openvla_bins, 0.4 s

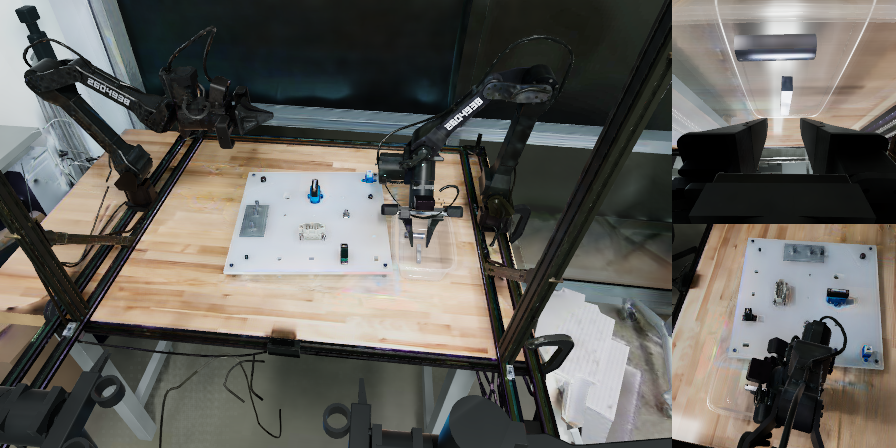R 198 44 1005, -3 100 5, 100 4 -8, 30. Camera 760, 0 -73 -68

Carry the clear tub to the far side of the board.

128 121 122 129 127 129 108
